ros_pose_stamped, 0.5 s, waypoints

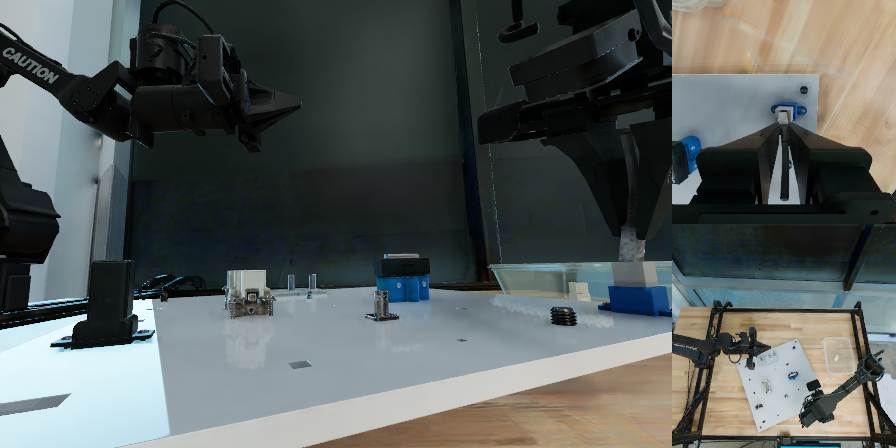R 299 187 89, -10 -28 -96, -39 89 -22, 8. Camera 485 385 64, 1 -99 14, -100 -2 -2
pose: {position: {x: 0.2991, y: 0.1870, z: 0.0894}, orientation: {x: 0.192, y: -0.970, z: 0.127, w: 0.077}}
gripper: {position: 0.0079}

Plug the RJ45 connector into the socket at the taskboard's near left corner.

pose: {position: {x: 0.2963, y: 0.1781, z: 0.0821}, orientation: {x: 0.193, y: -0.981, z: 0.005, w: 0.006}}
gripper: {position: 0.0000}
